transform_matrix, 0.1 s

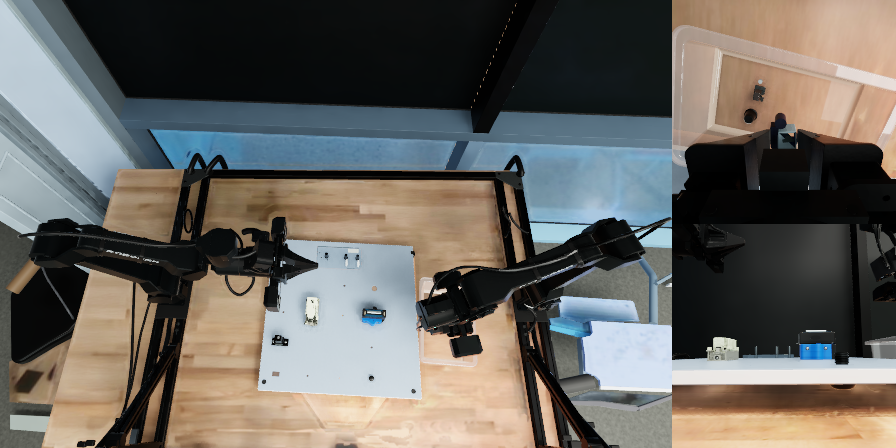R 222 71 85, 0 -1 -100, -17 99 0, 23. Camera 485 293 1079, 1 -42 -91, -100 -2 0
matrix: -0.985 -0.171 -0.004 0.222 -0.171 0.985 -0.006 0.071 0.005 -0.005 -1.000 0.085; gripper: 0.023

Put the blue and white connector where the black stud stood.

matrix: -0.990 -0.144 -0.005 0.238 -0.144 0.990 -0.015 0.044 0.007 -0.014 -1.000 0.091; gripper: 0.009
